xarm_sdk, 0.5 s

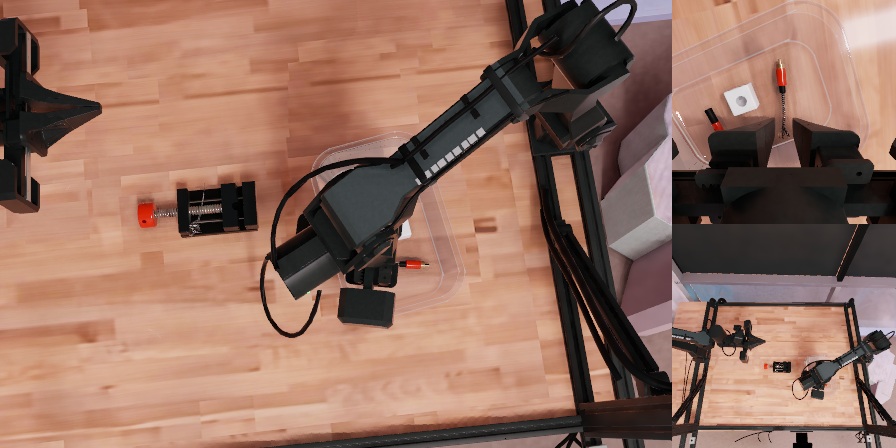R 257 146 46, -13 3 -99, 22 98 0, 18. Camera 336 342 1095, -3 -23 -97, -99 11 0
arm.set_servo_cartesian([257.0, 145.6, 46.4, -179.9, -7.9, 167.3])
arm.set_gripper_position(187)

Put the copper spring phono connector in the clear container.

arm.set_servo_cartesian([218.9, 104.8, 137.9, -180.0, 20.8, 168.8])
arm.set_gripper_position(199)
